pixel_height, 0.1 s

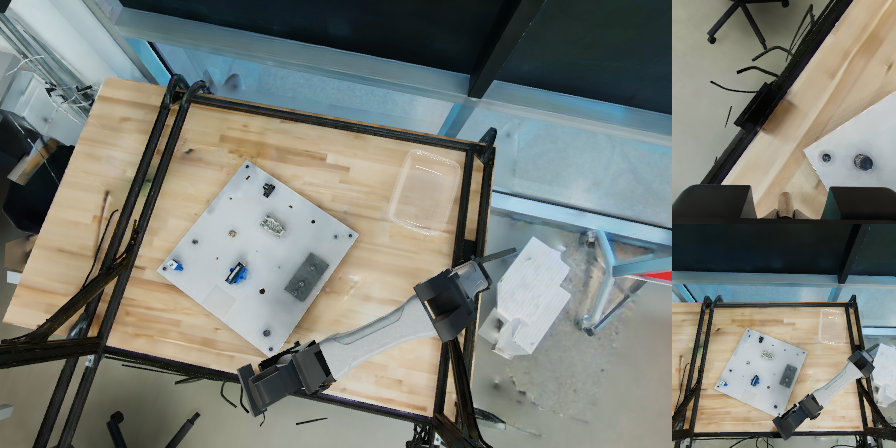R -100 876 -106, -41 90 -14, -39 -4 92, 13. Camera 945, 0 97 25, 100 0 0

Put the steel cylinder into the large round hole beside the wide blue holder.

R288355124507511502487
